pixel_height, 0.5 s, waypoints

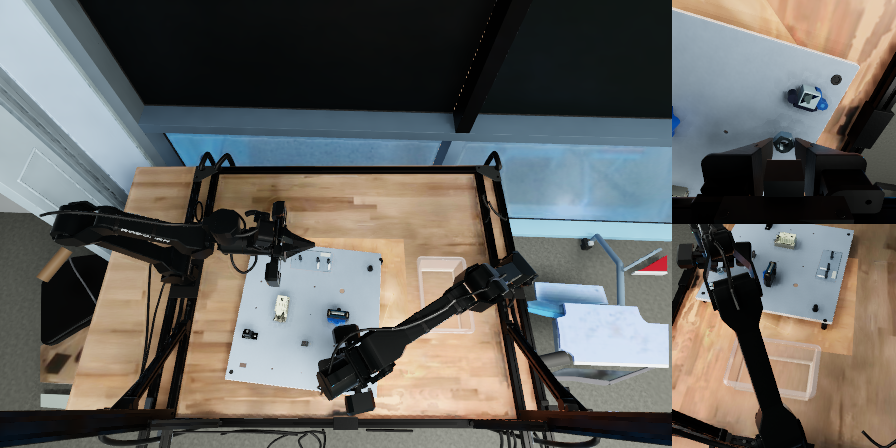R 17 968 76, -25 97 -5, 19 0 -98, 21. Camera 1036, -1 90 44, 100 1 0

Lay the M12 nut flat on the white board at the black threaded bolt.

R342375054500500500479
